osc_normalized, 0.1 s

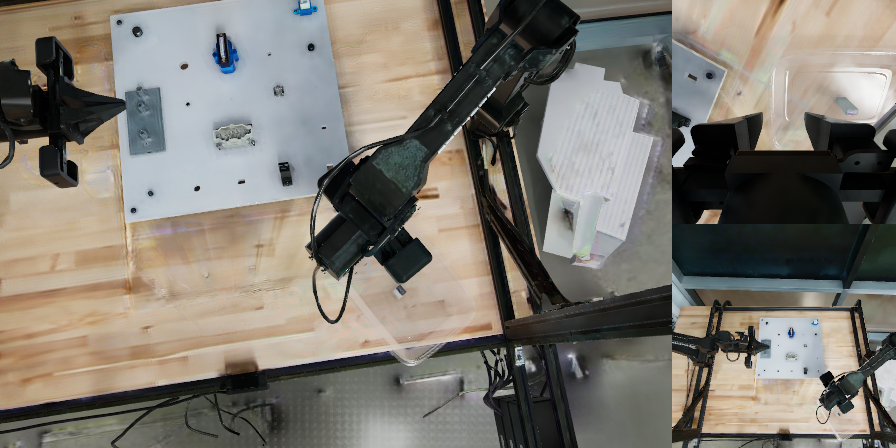R 231 179 106, 0 -1 -100, -51 86 -1, 46. Camera 310 355 983, -3 -21 -98, -99 14 0

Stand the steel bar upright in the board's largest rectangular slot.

[-0.025, 0.051, -0.014, 0.002, -0.001, -0.006, -0.13]
